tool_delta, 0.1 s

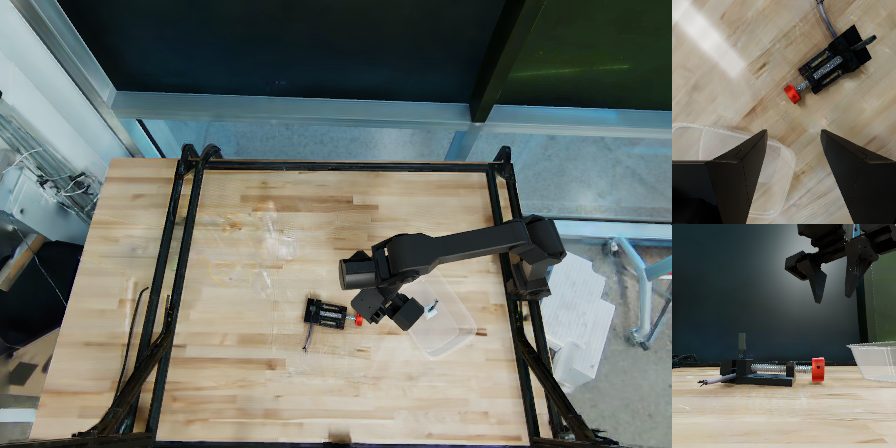R 91 898 233, -12 99 -7, -71 -4 71, 49. Camera 1038, 0 91 42, 100 0 0

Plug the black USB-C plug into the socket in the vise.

R468473478499507508499
